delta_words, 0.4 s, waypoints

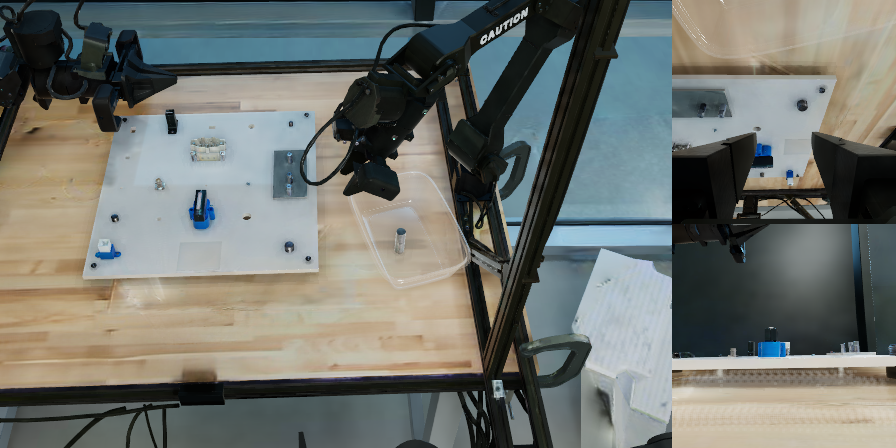R 20 861 817, -51 86 -7, 8 -4 -100, 42. Camera 1015, 0 76 64, 100 0 0

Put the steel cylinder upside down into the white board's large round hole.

R right 41 down 42 near 26 tipaway 4 ccw 3 tipright 29 close 1
